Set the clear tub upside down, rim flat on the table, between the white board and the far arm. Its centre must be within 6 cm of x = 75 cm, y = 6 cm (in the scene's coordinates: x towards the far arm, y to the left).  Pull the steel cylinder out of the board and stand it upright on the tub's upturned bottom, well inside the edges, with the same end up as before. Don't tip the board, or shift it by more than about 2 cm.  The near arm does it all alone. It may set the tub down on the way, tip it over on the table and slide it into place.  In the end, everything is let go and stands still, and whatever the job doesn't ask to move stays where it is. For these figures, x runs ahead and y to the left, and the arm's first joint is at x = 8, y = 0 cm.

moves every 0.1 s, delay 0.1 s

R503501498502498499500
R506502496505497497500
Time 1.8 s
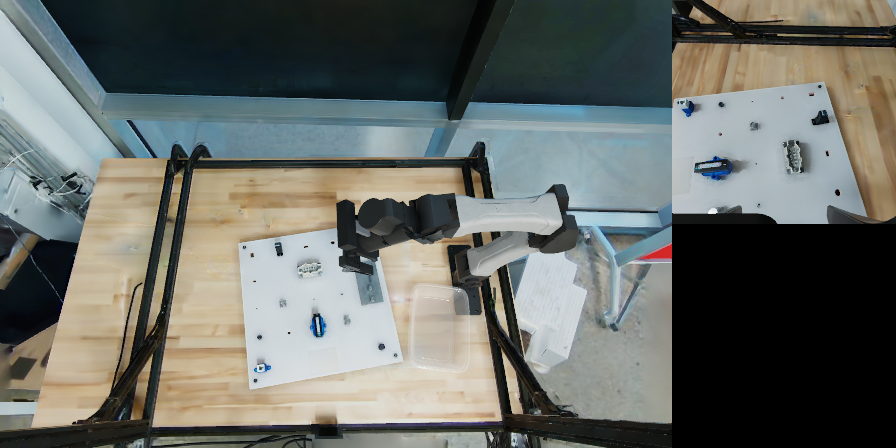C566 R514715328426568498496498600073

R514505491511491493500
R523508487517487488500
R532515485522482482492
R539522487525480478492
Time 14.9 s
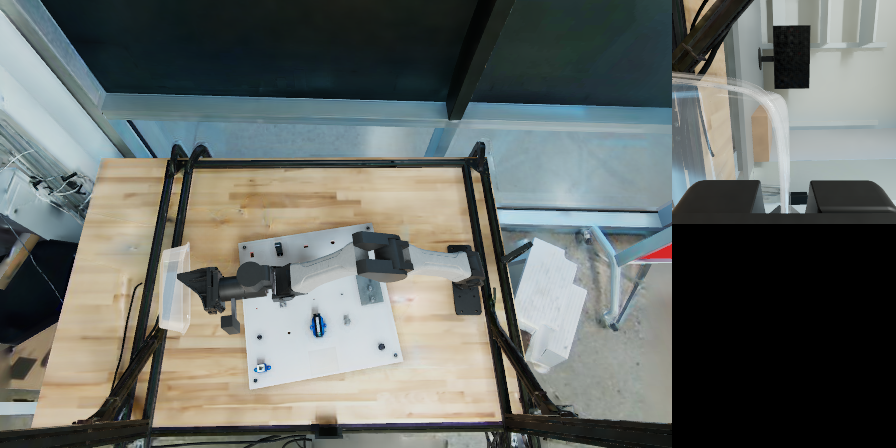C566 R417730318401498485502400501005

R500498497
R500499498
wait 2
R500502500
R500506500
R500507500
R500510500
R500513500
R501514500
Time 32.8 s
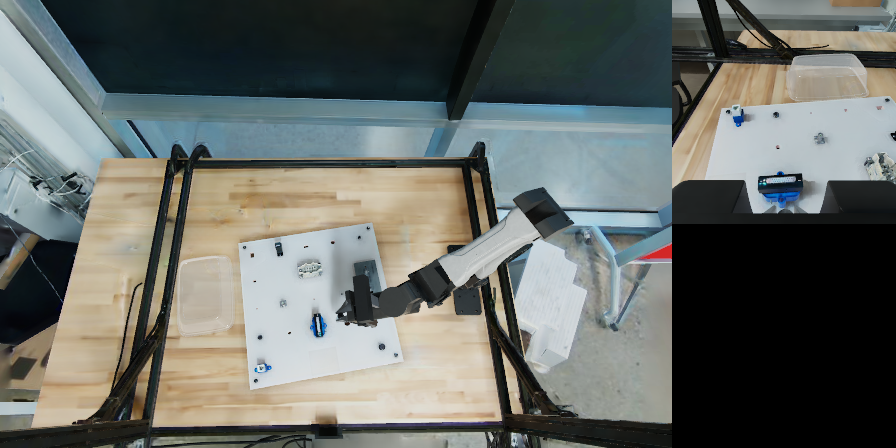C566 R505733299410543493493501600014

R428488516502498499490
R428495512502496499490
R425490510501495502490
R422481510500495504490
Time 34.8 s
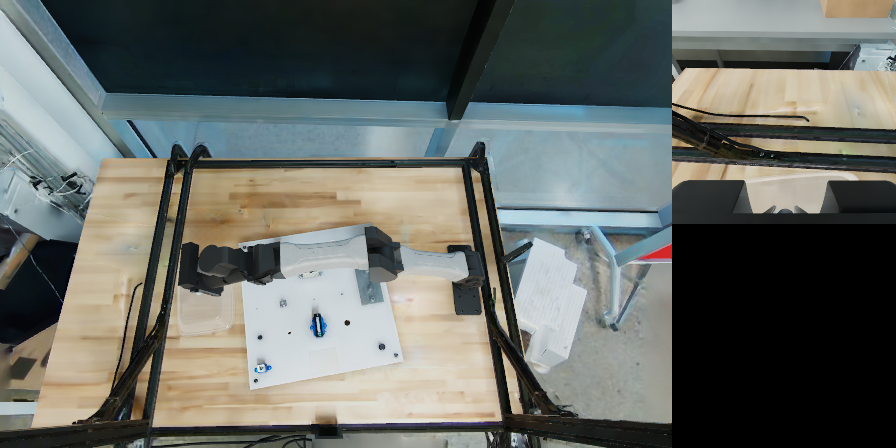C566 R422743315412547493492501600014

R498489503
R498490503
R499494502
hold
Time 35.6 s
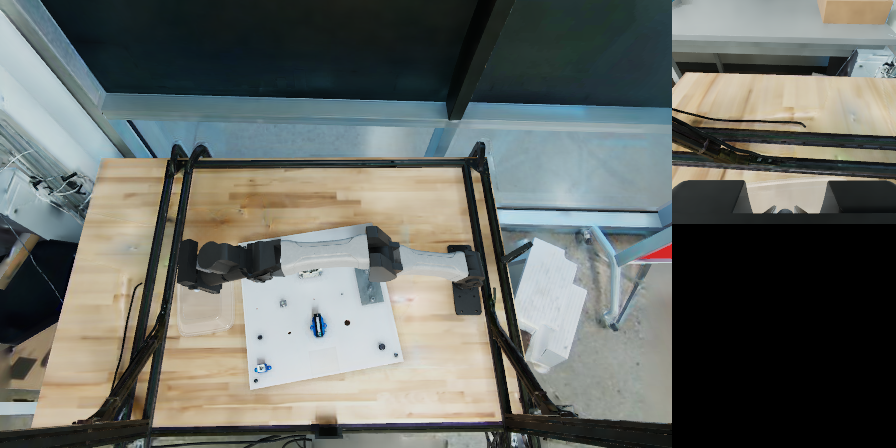C566 R422740316411545493492499600014

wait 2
R500503499
R500506500
R500509500499500499490
R500511499
R500511499500500499490
R500511500
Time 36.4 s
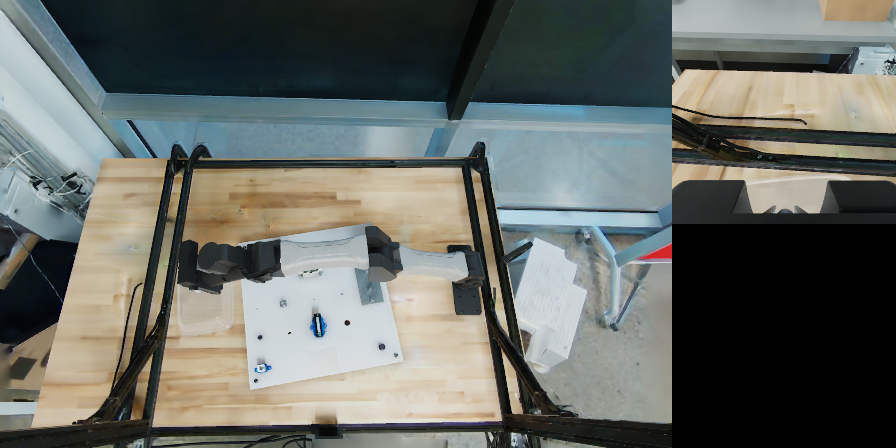C566 R422741316412546493492500600014

R499514500
R499516500500500498490
R499514500
R499515500
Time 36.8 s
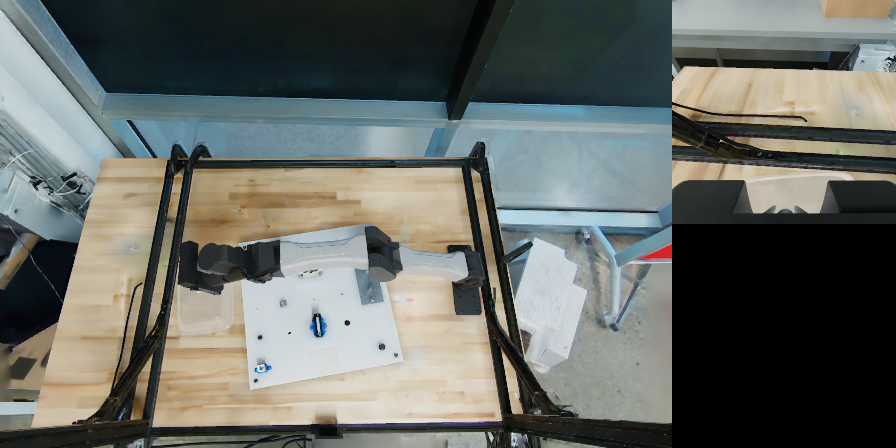C566 R422743316412547493492500600014

R500500500
R500500500
hold
hold
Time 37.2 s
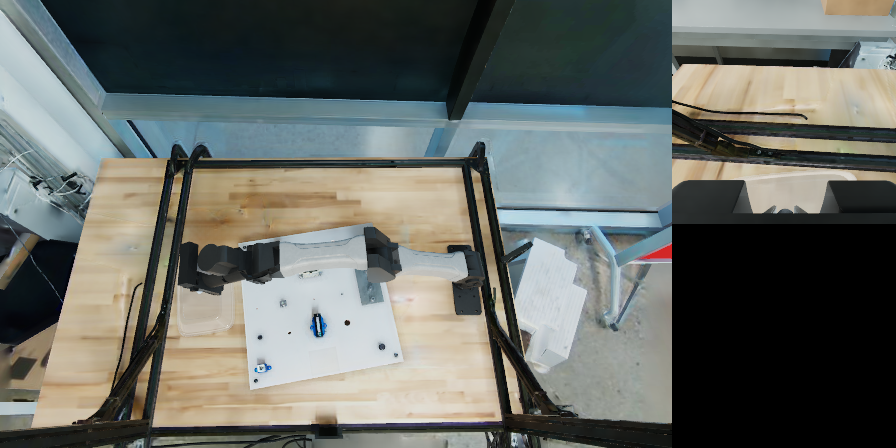C566 R422743316412547493492500600014

hold
hold
R500500500500500500535
R500500500500500500535
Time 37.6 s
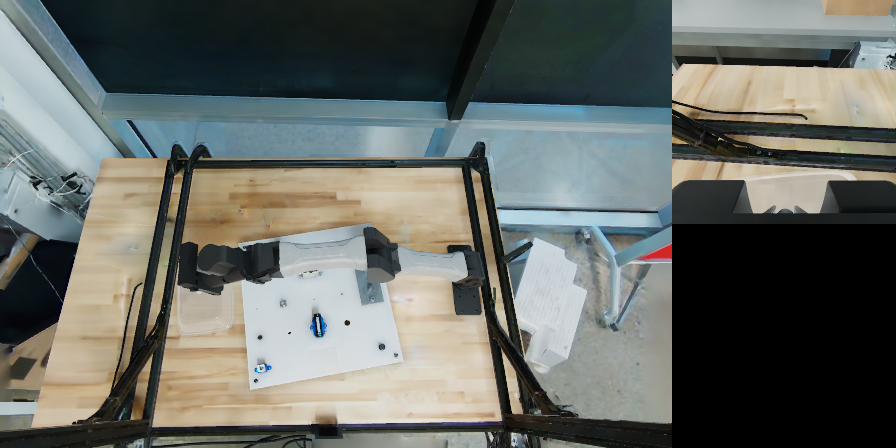C566 R422743316412548493492500600016

R500500500500500500531
R500501500500500500510
hold
hold
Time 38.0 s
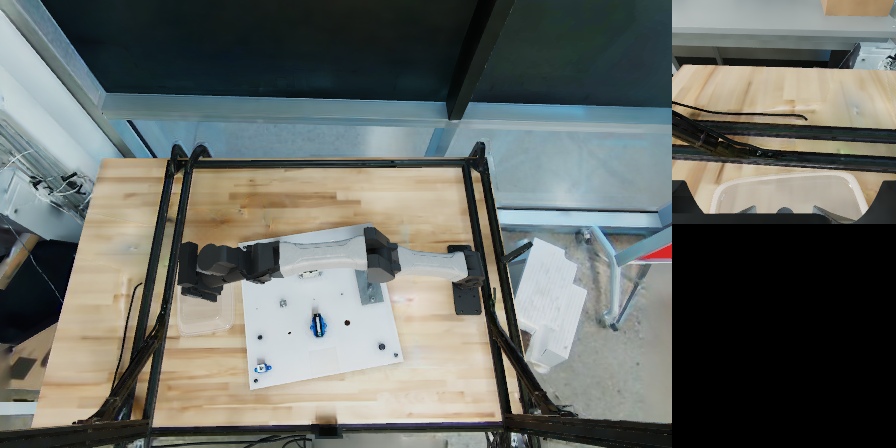C566 R422743316412547493492500600048

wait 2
R504478500500500503504
R508455500500500505500
R522441501500500505515
R534421501499500507512
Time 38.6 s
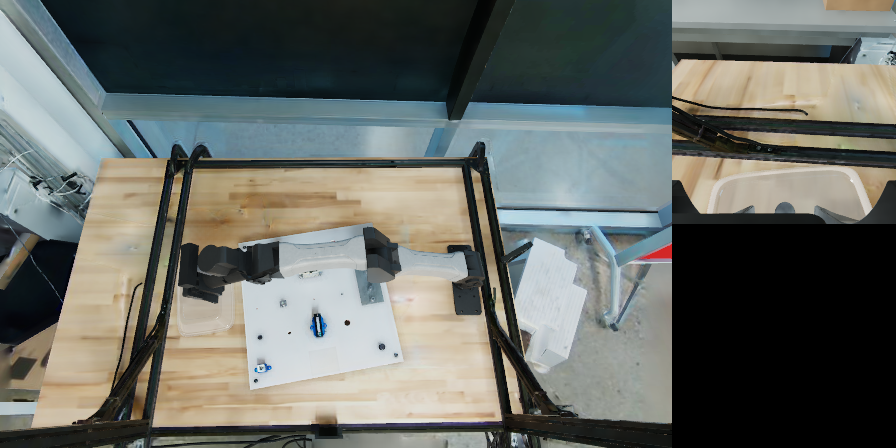C566 R423745316414550493492500600054

R547409503499500509515
R549402503499500513506
R537432502499500511508
R526469501500500507500
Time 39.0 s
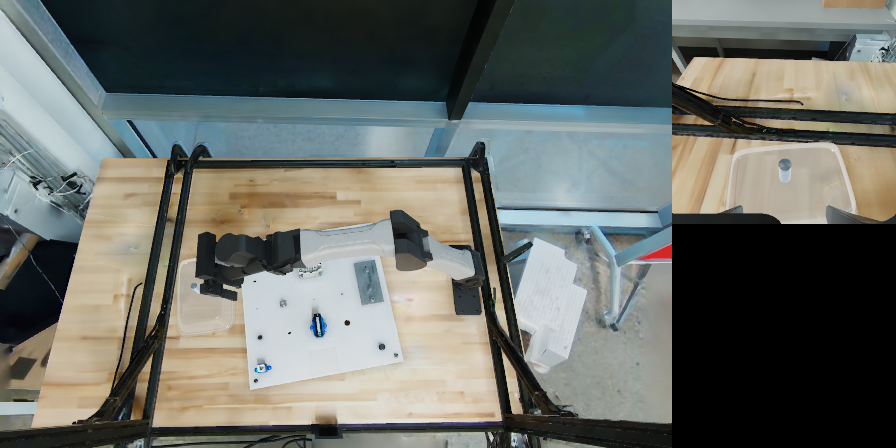C566 R438729317414551493492500600071

R512493500500500503500
R507507500
R504499499
R502494499
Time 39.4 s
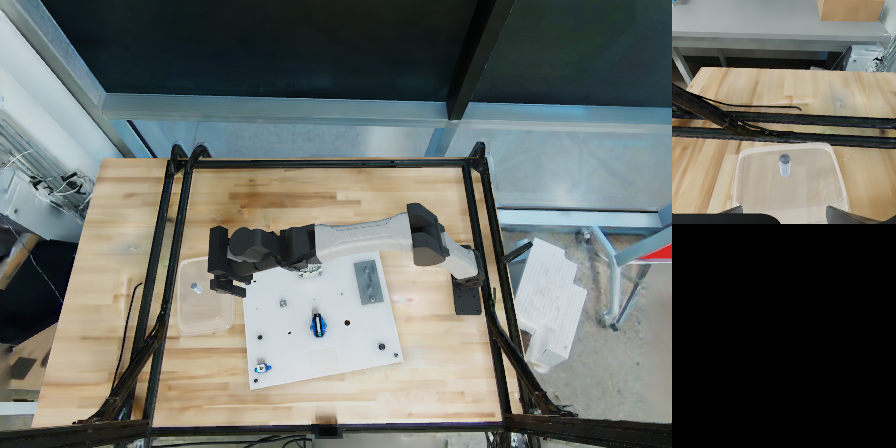C566 R442726317413549493492500600072

R502494499
R502494499
R502494499
R502495499
R502494499
R501492500
R500489500500500503500
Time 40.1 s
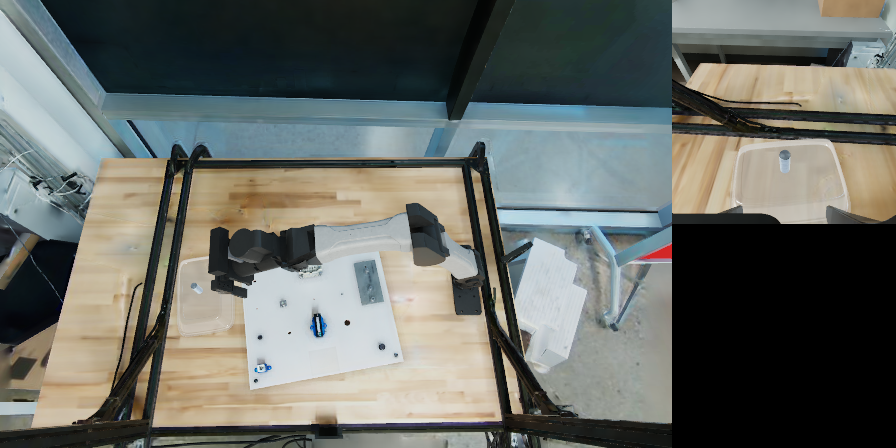C566 R443727317414550493492500600072

R500488500500500503500
R500489500
R500492500
R500496500
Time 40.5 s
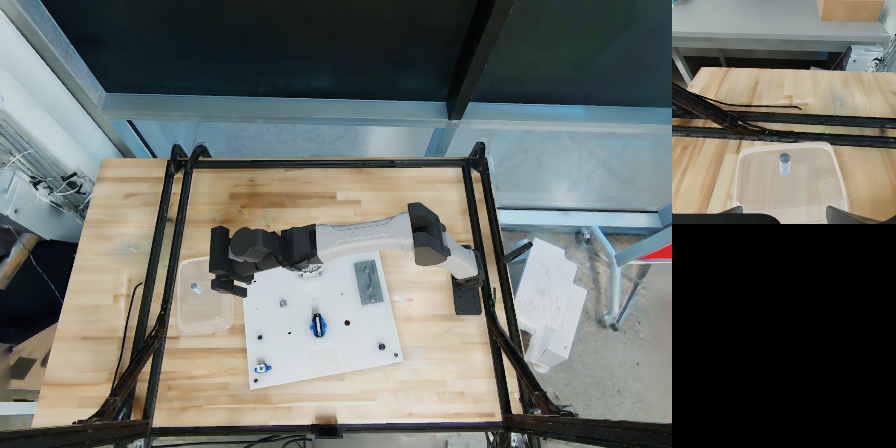C566 R443725317413548493492500600072

hold
R500502501
R501503501
R501503500
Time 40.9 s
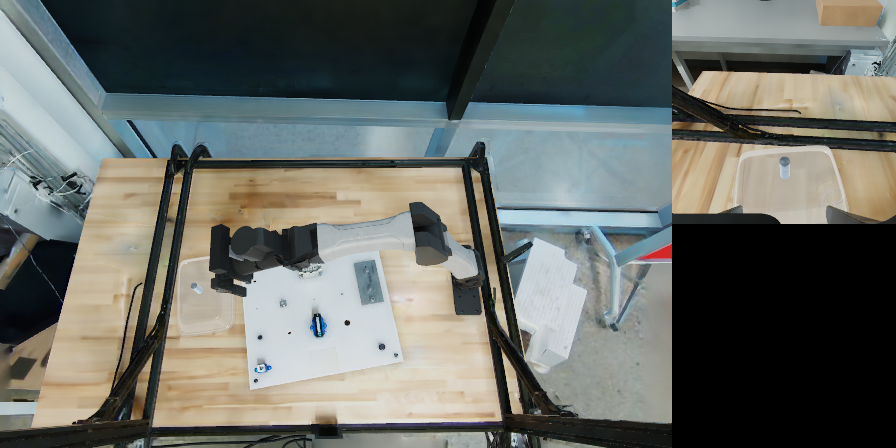C566 R443724317412547493491499600072

R501503500
R501502500
hold
hold
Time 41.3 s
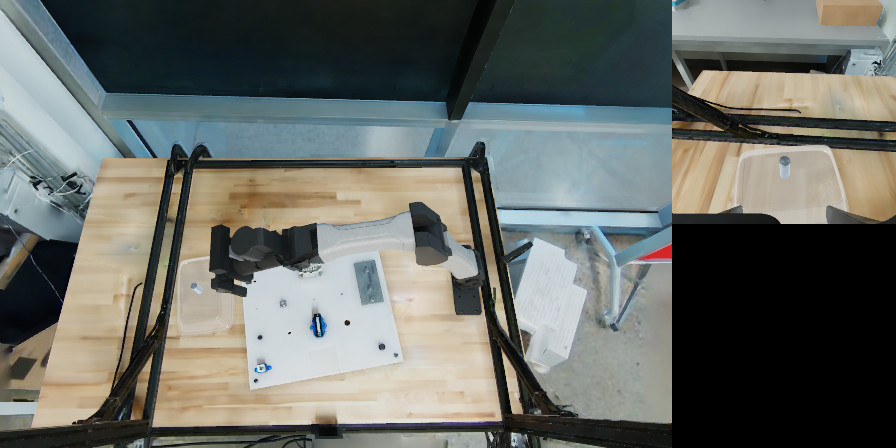C566 R443724317412547493491499600072

hold
hold
hold
hold
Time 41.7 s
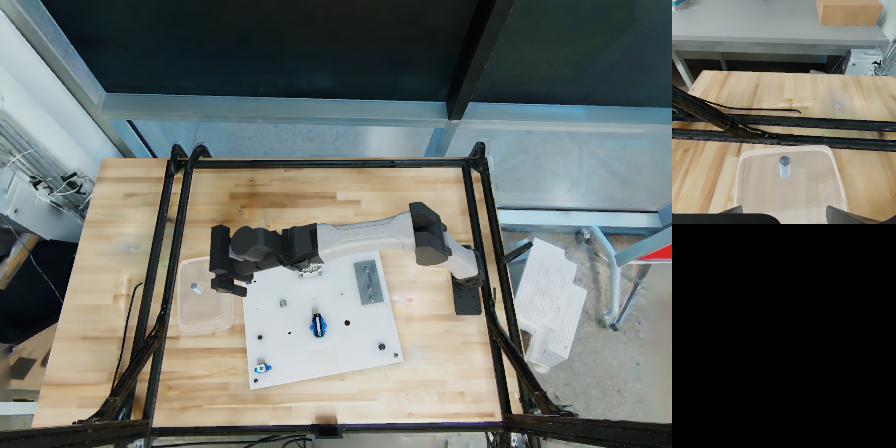C566 R443724317412547493491499600072

hold
hold
hold
hold
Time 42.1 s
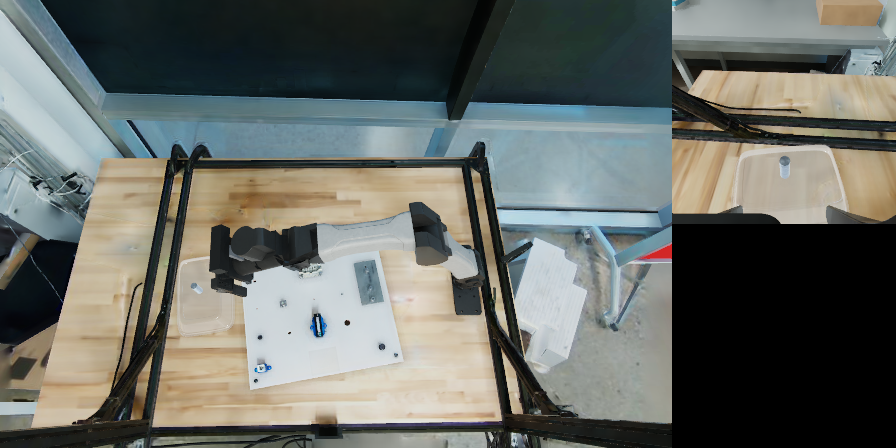C566 R443724317412547493491499600072

done
